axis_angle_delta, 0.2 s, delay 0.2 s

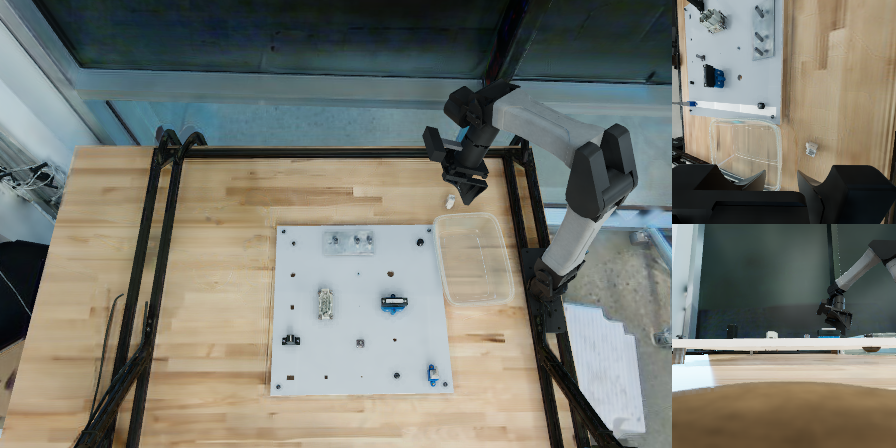R 179 -198 110, 26 37 -89, 3 -93 -38, 46. Camera 485 283 1040, -1 -40 -92, -100 0 1

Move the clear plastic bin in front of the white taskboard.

position: -0.5 0.8 -1.3; rotation: 0.88 0.18 0.43 6.1; gripper: 4.6
